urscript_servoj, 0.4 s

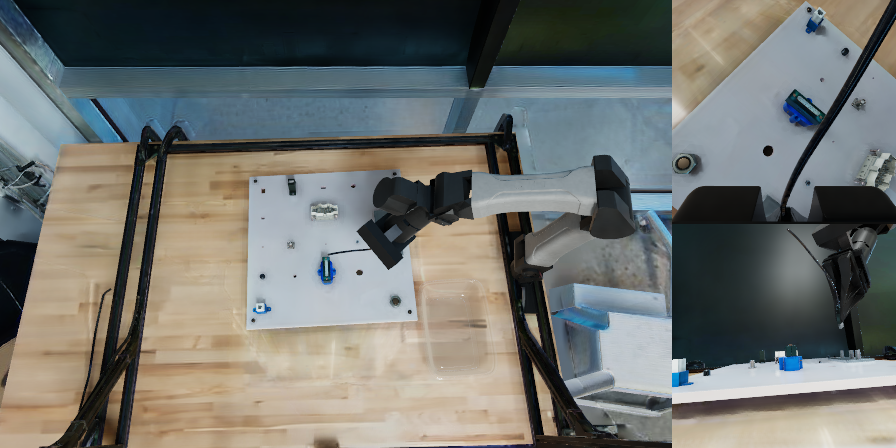R joints -9 82 64 -40 -15 -47, 339 -38 129, 54 18 -82, 61 -75 23, 6. Camera 430 315 1083, 0 -39 -92, -100 2 -1
servoj([-0.1508, 1.4371, 1.1143, -0.6950, -0.2653, -0.8257])
rq_move(235)

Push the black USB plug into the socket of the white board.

servoj([-0.2926, 1.5742, 1.2086, -0.5320, -0.3787, -0.7198])
rq_move(255)
